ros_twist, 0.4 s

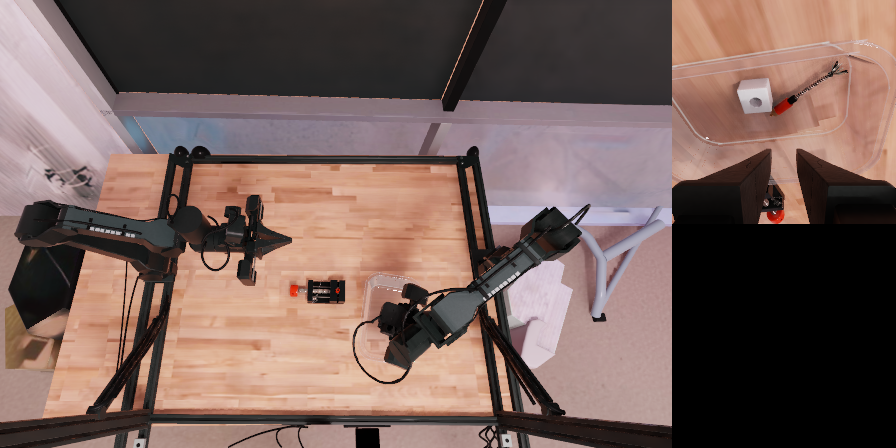R 290 152 81, 33 -12 -94, 33 95 -1, 19. Camera 473 301 1055, -4 -40 -92, -100 1 4

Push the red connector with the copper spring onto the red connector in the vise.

twist: {linear: {x: -0.001, y: 0.040, z: -0.061}, angular: {x: -0.02, y: 0.11, z: -1.40}}
gripper: {position: 0.020}
